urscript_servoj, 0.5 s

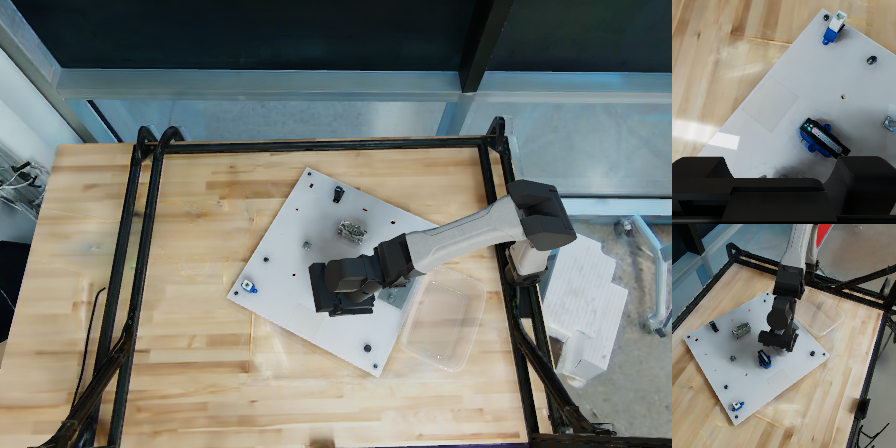R joints 9 105 72 -30 0 0, 395 61 51, 46 7 -88, 16 -99 0, 41. Camera 439 309 1046, -2 -40 -92, -100 3 0
servoj([0.1541, 1.8259, 1.2541, -0.5155, 0.0014, -0.0056])
rq_move(114)

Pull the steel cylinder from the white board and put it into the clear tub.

servoj([0.1548, 1.8288, 1.2327, -0.4957, 0.0051, 0.0011])
rq_move(109)
